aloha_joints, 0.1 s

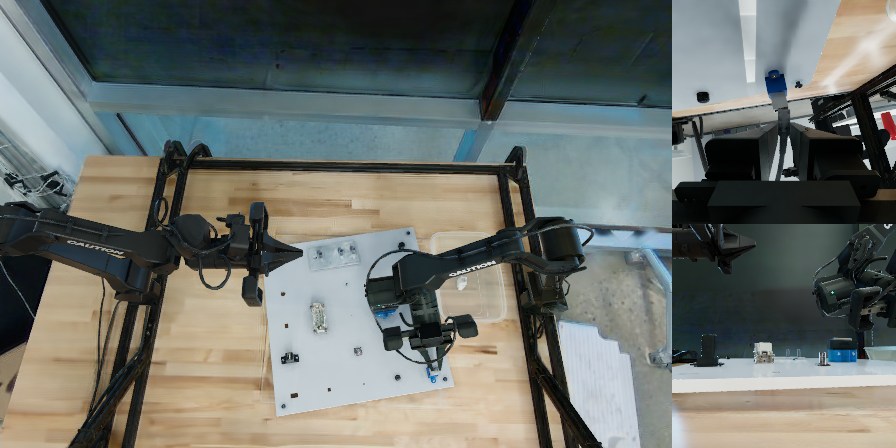R joints 4 109 65 -64 -54 -98, 261 159 84, -24 80 -56, -97 -15 20, 11. Camera 472 307 1043, 0 -44 -90, -100 -3 1
[0.075, 1.899, 1.134, -1.115, -0.945, -1.707, 0.14]

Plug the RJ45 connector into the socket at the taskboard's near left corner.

[0.080, 1.907, 1.136, -1.107, -0.948, -1.701, 0.00]
